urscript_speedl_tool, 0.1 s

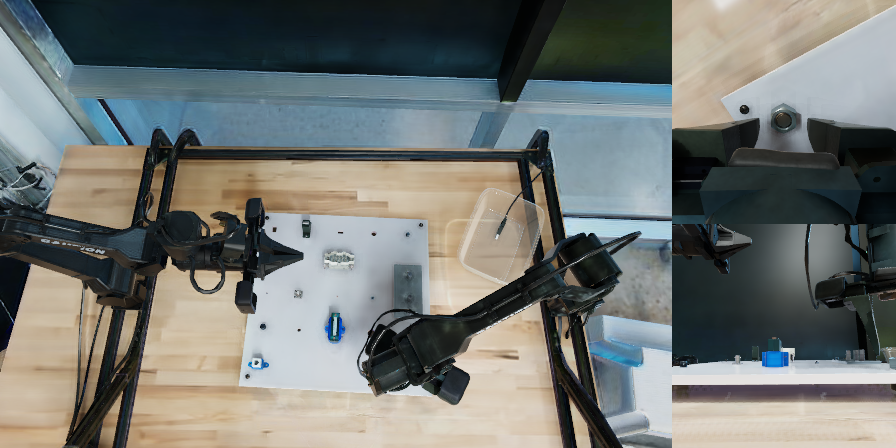R 140 987 147, -1 100 -1, -86 0 51, 42. Camera 1042, 0 91 42, 100 0 0

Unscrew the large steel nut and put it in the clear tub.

speedl(in_tool([0.000, 0.000, 0.031, 0.00, 0.00, 0.00]), a=5)
rq_move(123)
